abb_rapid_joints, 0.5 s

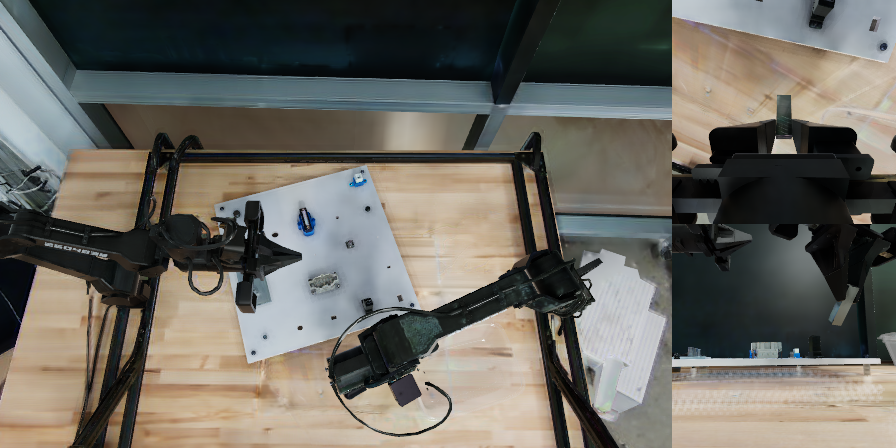R joints 23 122 107 -74 2 -96, 386 152 109, 2 -4 -100, -88 -48 0, 16. Camera 467 292 1049, 1 -41 -91, -100 -2 0
MoveAbsJ [22.8,122.4,106.8,-74.1,2.5,-95.9], vmax, fine, tool0;
g_MoveTo 15.9;

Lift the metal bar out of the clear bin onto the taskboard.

MoveAbsJ [26.2,140.3,125.7,-76.8,17.7,-92.5], vmax, fine, tool0;
g_MoveTo 0.0;
